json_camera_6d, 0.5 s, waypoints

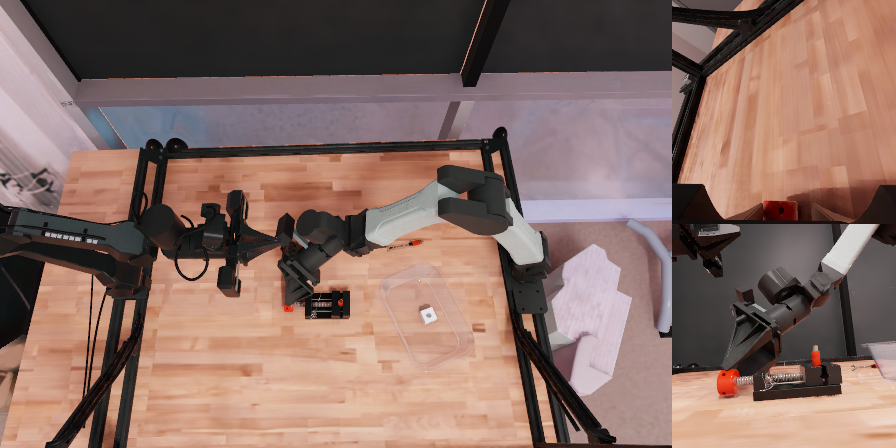R -102 161 1054, -75 59 29, -1 -46 89, 42. Camera 1055, 1 -41 -91
{"arm": {"position": [-0.102, 0.161, 1.054], "rotation": [-0.660, -0.664, -0.351, -0.014, -0.457, 0.890], "gripper": 0.042}}

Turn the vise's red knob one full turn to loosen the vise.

{"arm": {"position": [-0.096, 0.165, 1.031], "rotation": [-0.667, -0.061, -0.743, 0.001, -0.997, 0.081], "gripper": 0.043}}
